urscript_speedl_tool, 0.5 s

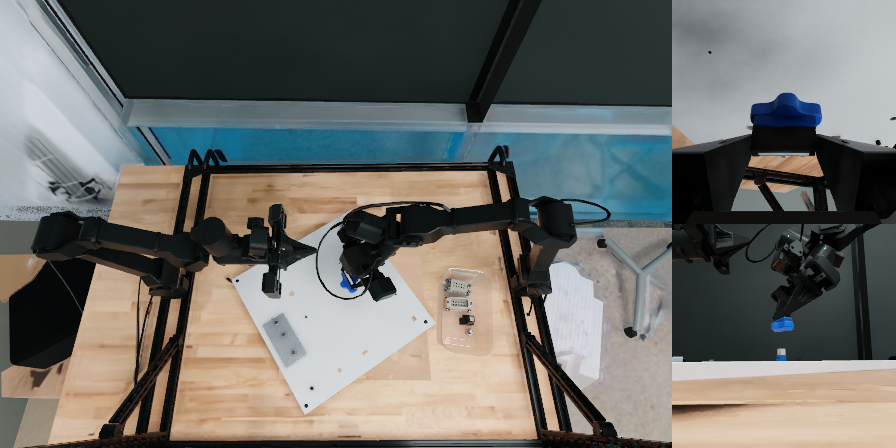R 21 904 285, -52 81 -27, 45 0 -89, 47. Camera 1028, -1 90 43, 100 1 0

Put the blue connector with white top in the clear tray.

speedl(in_tool([0.080, 0.108, -0.059, 0.22, 0.03, 0.29]), a=5)
rq_move(148)
